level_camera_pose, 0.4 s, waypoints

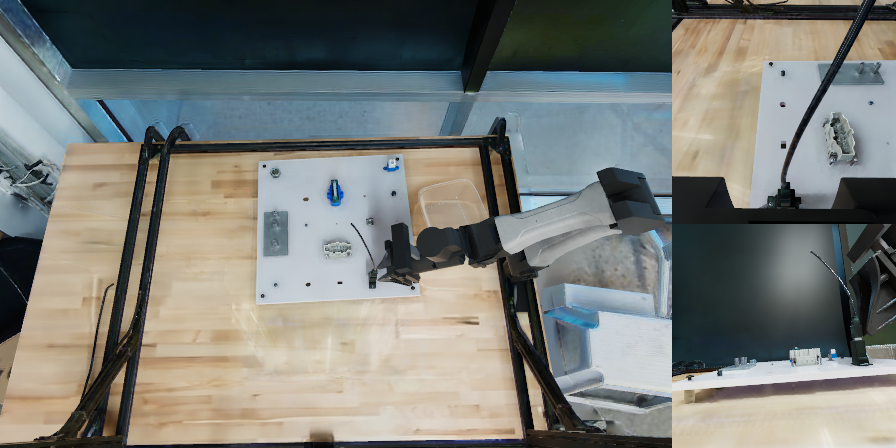R 94 983 295, -84 54 -3, -3 0 100, 26. Camera 1069, -1 92 39, 100 1 0
R523746324416554497497500600026

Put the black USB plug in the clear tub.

R520745324415553497497500600026
